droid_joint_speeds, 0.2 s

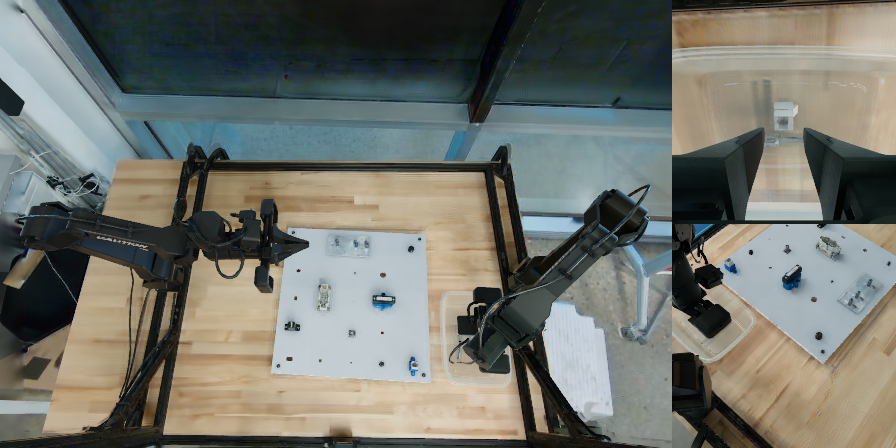R joints 45 75 39 -54 0 48, 128 131 61, -1 0 -100, 4 100 0, 32. Camera 467 290 1047, 1 -41 -91, -100 -2 -1

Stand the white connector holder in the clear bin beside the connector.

[-0.06, -0.01, 0.71, -0.73, 0.00, -0.03, 0.37]
